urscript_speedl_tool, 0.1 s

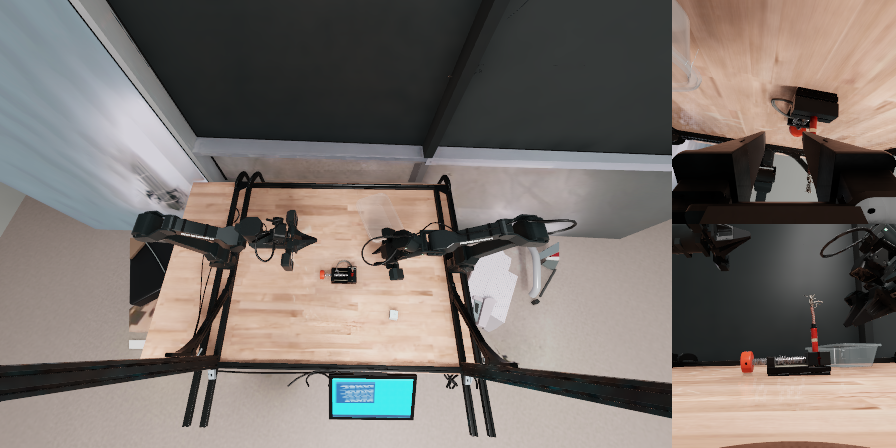R 144 962 310, -73 68 0, 11 13 -99, 32. Camera 1058, -1 91 42, 100 1 0

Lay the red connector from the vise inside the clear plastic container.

speedl(in_tool([-0.043, 0.026, 0.028, -0.02, -0.28, 0.16]), a=5)
rq_move(151)
